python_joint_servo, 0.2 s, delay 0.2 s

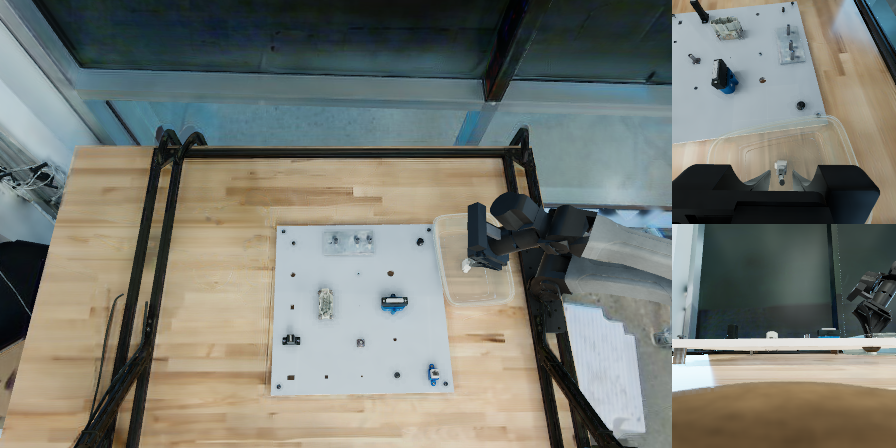R joints -28 41 26 -41 -13 -18, 163 -59 65, 58 -6 -81, -11 -99 -1, 32. Camera 485 283 1040, -1 -40 -92, -100 0 1
arm.servo_j([-0.488, 0.718, 0.446, -0.713, -0.220, -0.307])
arm.gripper.move(0.032)

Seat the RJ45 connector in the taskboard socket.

arm.servo_j([-0.471, 0.715, 0.404, -0.683, -0.189, -0.274])
arm.gripper.move(0.033)
